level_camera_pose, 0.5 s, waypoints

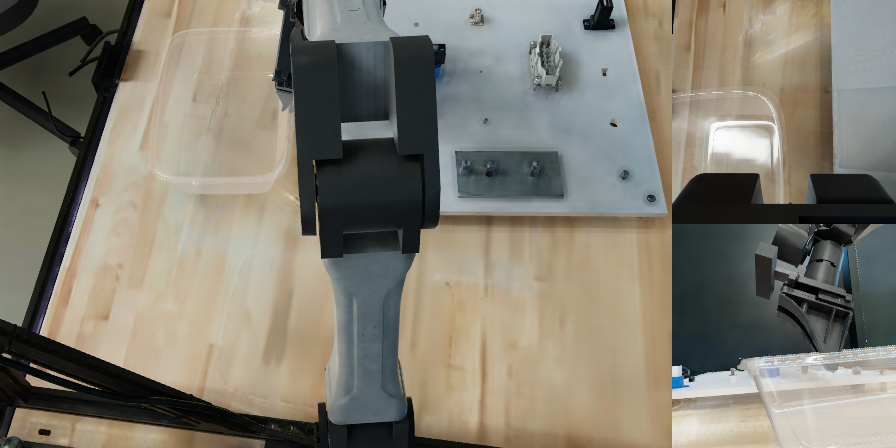R -54 787 592, -29 88 38, 95 32 -2, 5. Camera 843, 0 87 48, 100 0 0
R486697398471588538595532498005

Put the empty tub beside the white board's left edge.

R487699400470587540594533497000
